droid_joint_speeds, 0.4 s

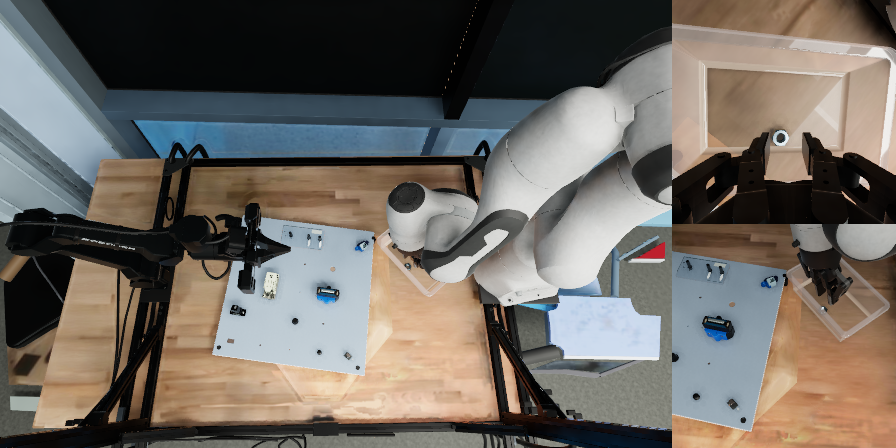R joints -13 -7 8 -174 6 155 80, 239 -26 69, -21 5 -98, -66 73 18, 30. Camera 451 300 1072, -1 -39 -92, -100 0 1

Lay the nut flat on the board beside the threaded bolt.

[-0.01, 0.30, -0.01, 0.02, 0.06, 0.29, -0.05, 0.64]
